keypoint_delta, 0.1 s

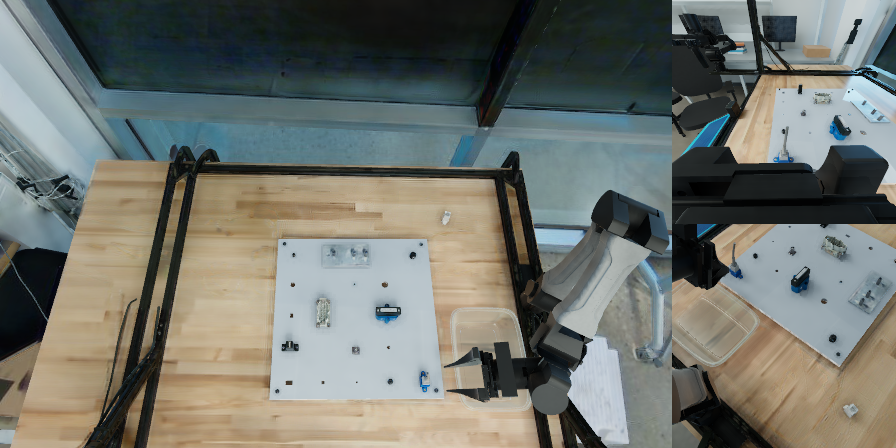R 260 944 103, -93 37 0, -1 -1 100, 43. Camera 1039, 2 90 44, 100 -2 0

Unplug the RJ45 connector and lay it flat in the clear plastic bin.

R489504497500493504499497483
